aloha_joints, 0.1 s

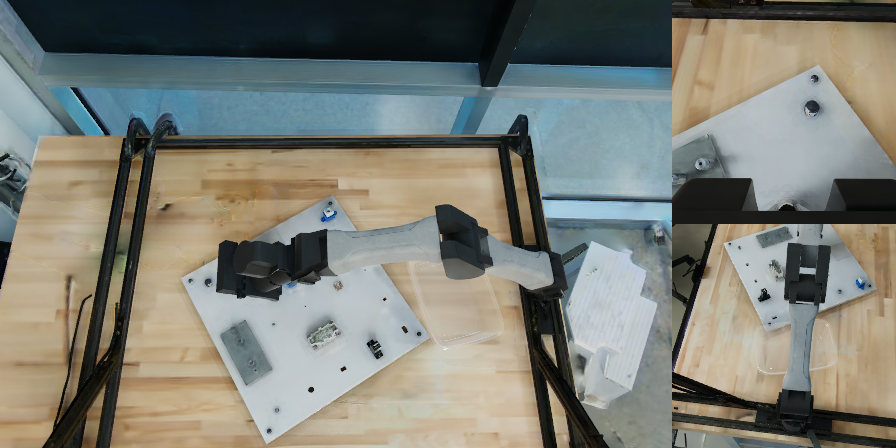R joints 2 142 126 -33 0 0, 604 19 51, 64 2 -77, 3 -100 0, 13. Camera 451 300 1072, -1 -39 -92, -100 0 1
[0.030, 2.487, 2.198, -0.581, -0.004, 0.000, 0.18]

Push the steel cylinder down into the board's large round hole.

[0.031, 2.427, 2.070, -0.460, -0.001, -0.001, 0.00]
